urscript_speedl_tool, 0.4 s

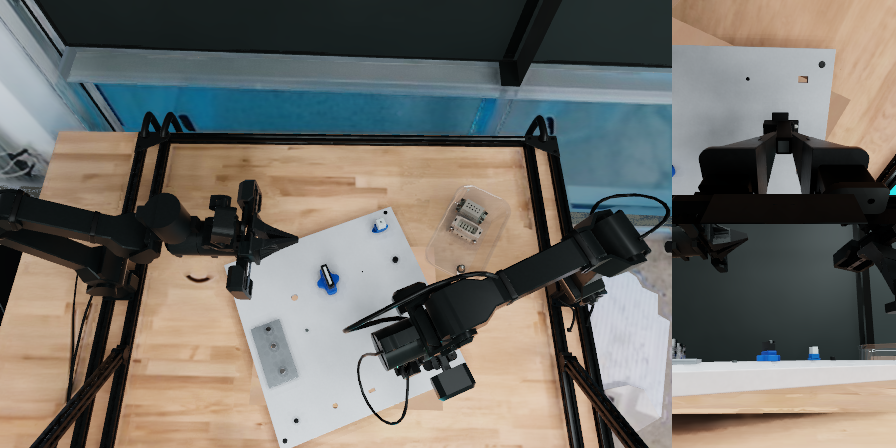R 152 890 169, 1 100 0, 38 0 -92, 13. Camera 1014, -1 91 42, 100 1 0

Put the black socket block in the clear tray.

speedl(in_tool([0.077, -0.062, 0.003, 0.00, 0.01, 0.37]), a=5)
rq_move(255)
